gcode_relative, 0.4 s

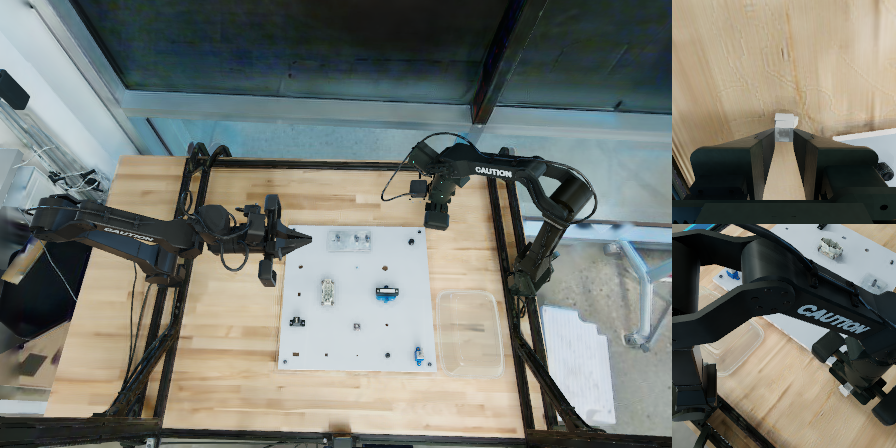R 216 -208 48, 0 -1 -100, 15 99 -1, 16. Camera 474 328 1070, 1 -43 -90, -100 -3 0

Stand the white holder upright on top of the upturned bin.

G91 G1 X-0.5 Y0.5 Z14.8 A0.0 B0.0 C0.0 S0.0
